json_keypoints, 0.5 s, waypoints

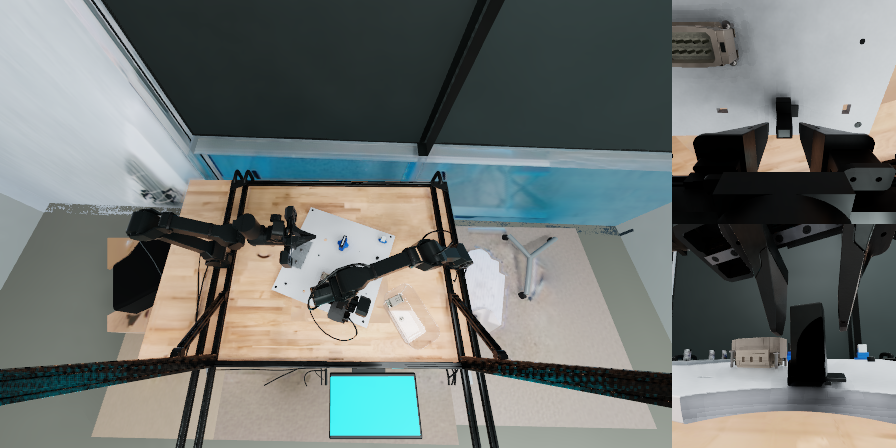R 449 178 68, 5 16 -99, -94 35 1, 31. Camera 467 311 1029, 0 -42 -91, -100 -2 0
{"arm": {"points": [442.1, 158.7, 186.2, 472.4, 169.2, 67.8, 424.6, 186.9, 68.1]}}

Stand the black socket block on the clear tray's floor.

{"arm": {"points": [441.5, 158.8, 182.8, 457.7, 174.7, 64.5, 438.9, 181.7, 64.6]}}
